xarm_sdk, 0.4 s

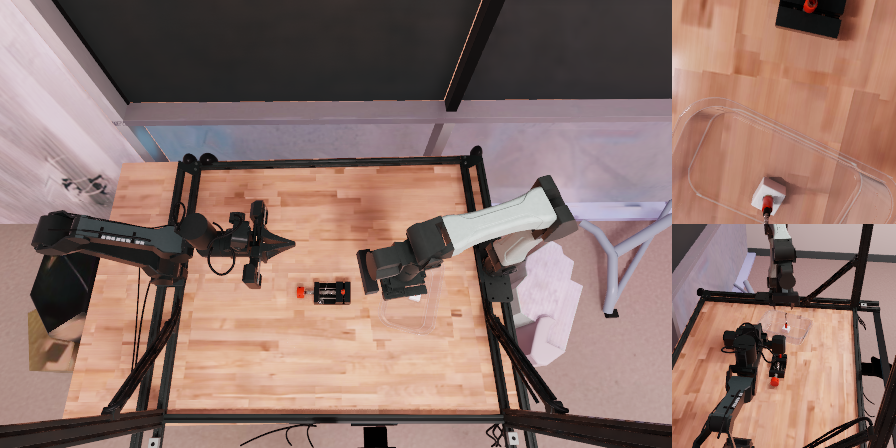R 268 66 160, 13 1 -99, 17 -99 1, 62. Camera 452 314 1067, -1 -39 -92, -100 1 0
arm.set_servo_cartesian([268.2, 66.1, 160.3, 179.4, -7.5, 9.9])
arm.set_gripper_position(715)

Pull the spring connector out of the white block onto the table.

arm.set_servo_cartesian([242.8, 73.2, 143.6, 179.8, 3.3, 11.0])
arm.set_gripper_position(732)
